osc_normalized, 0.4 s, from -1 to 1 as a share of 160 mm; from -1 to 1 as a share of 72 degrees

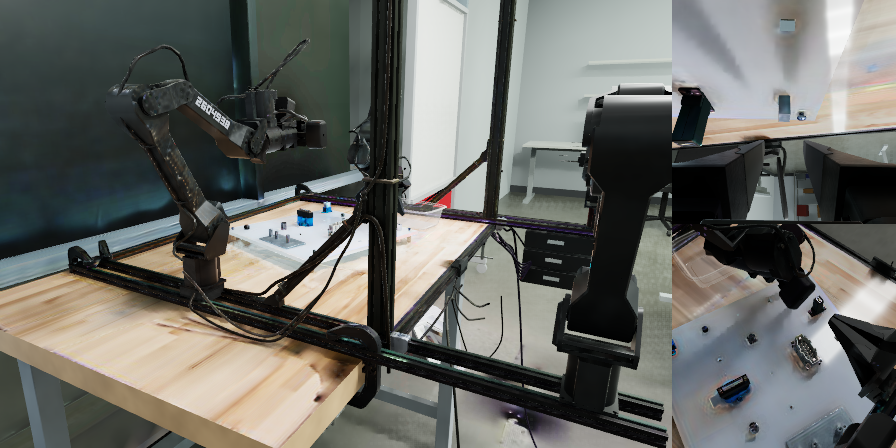R 353 173 81, 21 65 -73, -96 29 -1, 30. Camera 1508 627 375, -84 -47 -26, -49 87 0

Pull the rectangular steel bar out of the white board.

[0.008, 0.003, -0.056, -0.004, 0.004, 0.004, 0.25]
